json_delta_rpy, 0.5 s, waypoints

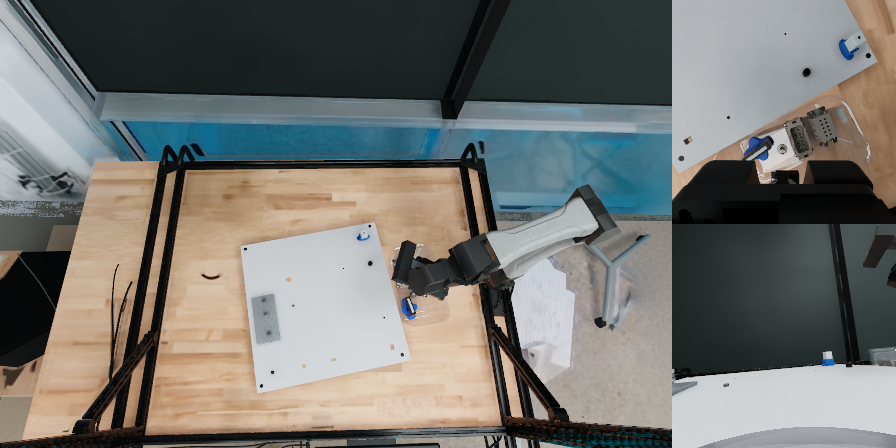R 201 49 97, 31 -14 -94, -32 -95 4, 10. Camera 451 302 1063, -2 -41 -91, -100 1 2

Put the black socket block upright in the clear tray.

{"arm": {"position": {"x": -3.4, "y": -3.5, "z": -41.9}, "rotation": {"roll": 0.1, "pitch": -1.2, "yaw": -0.2}, "grip": 0.00}}
